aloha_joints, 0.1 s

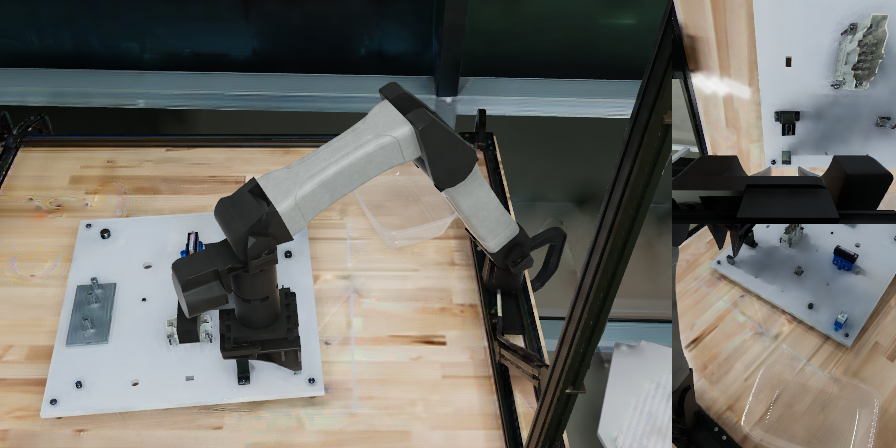R joints 28 123 104 -72 -1 21, 318 188 75, -1 1 -100, 12 -99 -1, 40. Camera 263 831 926, 0 -73 -69, -100 0 0
[0.486, 2.139, 1.807, -1.251, -0.012, 0.369, 0.54]

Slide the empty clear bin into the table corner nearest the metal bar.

[0.445, 1.936, 1.615, -1.285, 0.038, 0.293, 0.54]
